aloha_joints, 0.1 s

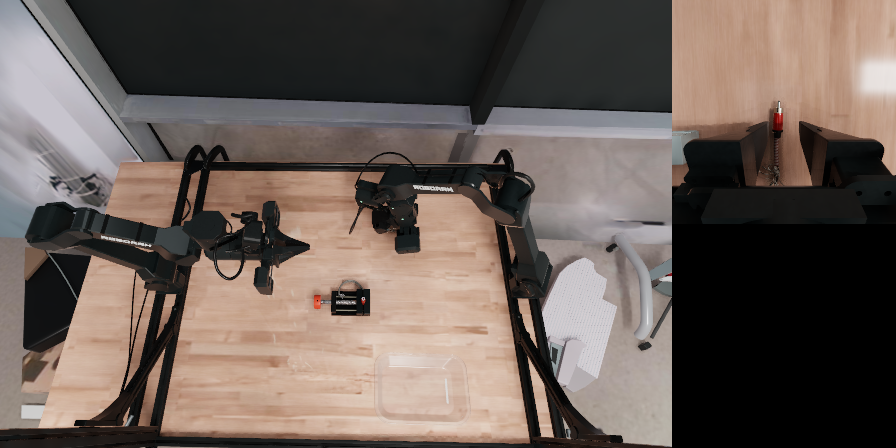R joints -25 122 85 -71 7 -23, 278 -153 33, -33 0 -95, 1 100 0, 28. Camera 461 326 1042, 2 -44 -90, -100 -3 -1
[-0.430, 2.129, 1.482, -1.238, 0.127, -0.404, 0.35]

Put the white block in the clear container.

[-0.546, 2.077, 1.517, -1.192, 0.103, -0.529, 0.69]
